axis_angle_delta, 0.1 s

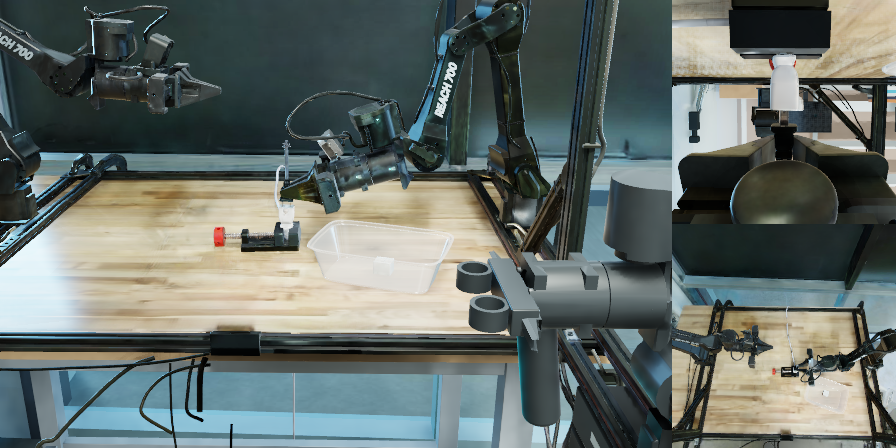R 415 54 102, 96 1 -27, -1 100 0, 13. Camera 309 1209 463, 2 -94 -34, -100 -2 0

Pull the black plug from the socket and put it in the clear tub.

position: 0.0 0.0 2.1; rotation: 0.03 -0.99 0.16 0.4; gripper: 0.0
